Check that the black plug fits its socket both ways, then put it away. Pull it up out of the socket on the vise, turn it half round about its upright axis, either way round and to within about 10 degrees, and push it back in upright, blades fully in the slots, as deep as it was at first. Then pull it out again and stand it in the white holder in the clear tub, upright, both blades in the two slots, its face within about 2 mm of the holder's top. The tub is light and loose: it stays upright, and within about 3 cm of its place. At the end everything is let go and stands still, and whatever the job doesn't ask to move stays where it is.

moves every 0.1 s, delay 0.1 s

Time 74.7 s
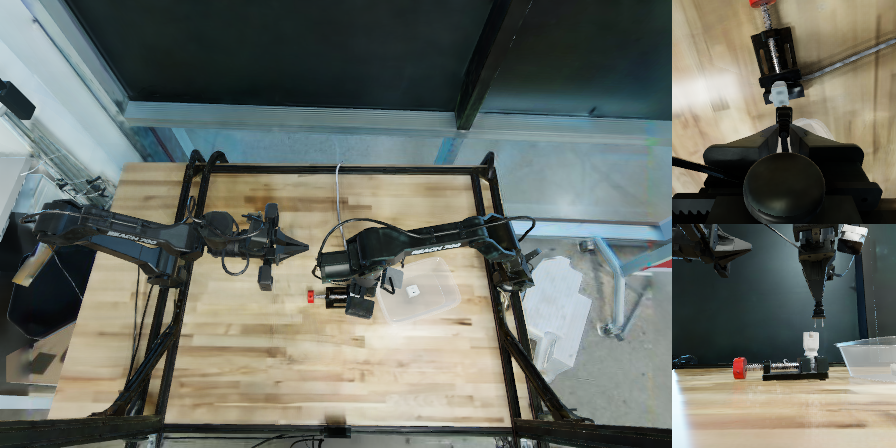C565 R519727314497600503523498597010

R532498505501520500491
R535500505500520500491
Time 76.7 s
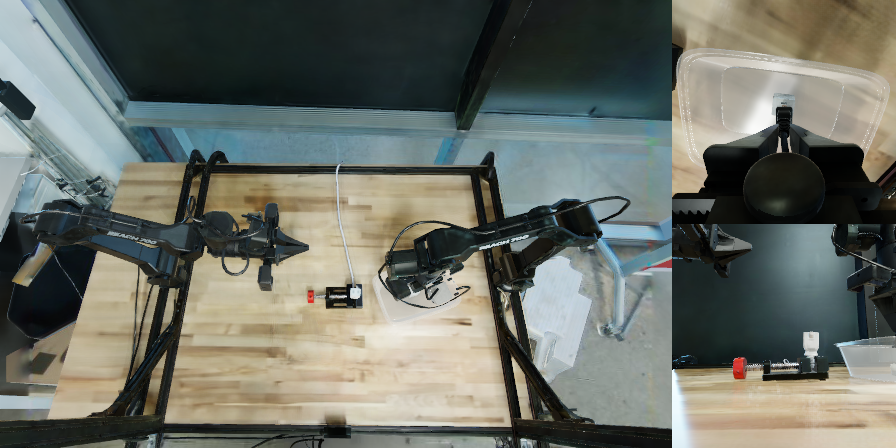C565 R554740319500600503590499543010

R500505500499515501491
R499503500499513500491
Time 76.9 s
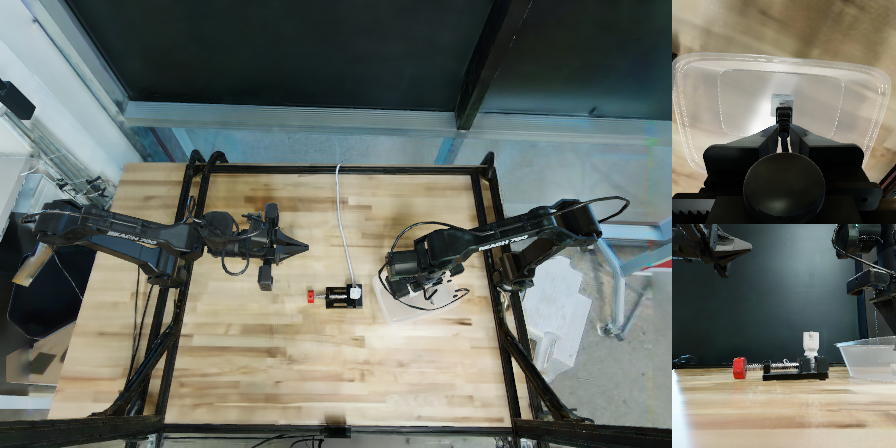C565 R554742319500600502593499536010

R499500500499506500491
hold
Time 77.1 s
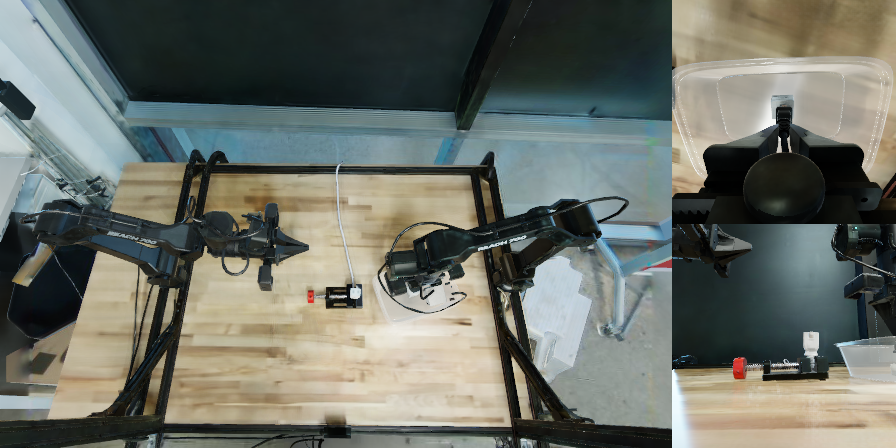C565 R554742319500600502596499528010

R499498500
R499498500
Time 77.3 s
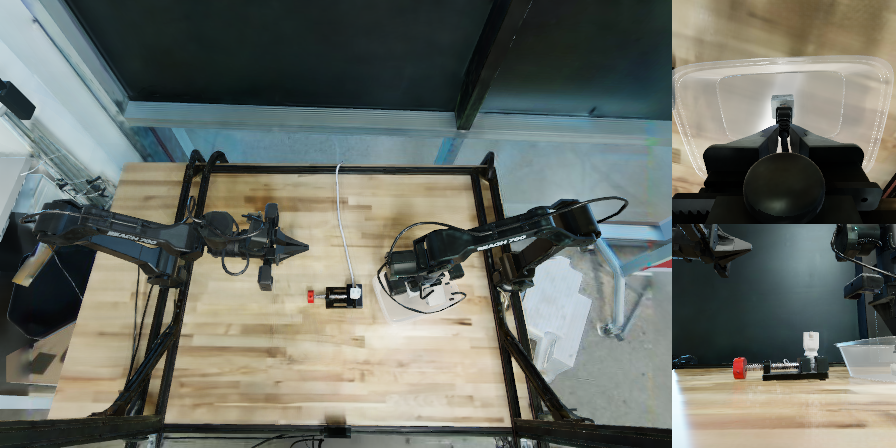C565 R554742319500600502596499528010

R499498500
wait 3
R499500500
R499503500
R500504500
R501506500
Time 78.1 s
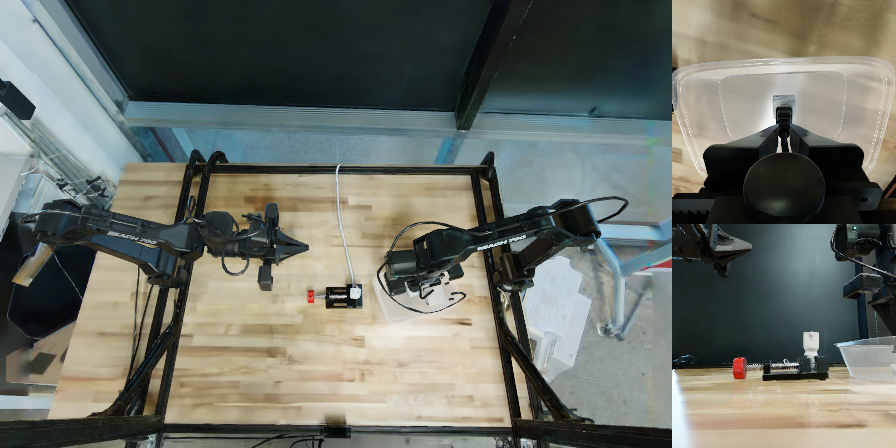C565 R554743319500600501596500528010

R501507500
R501505500
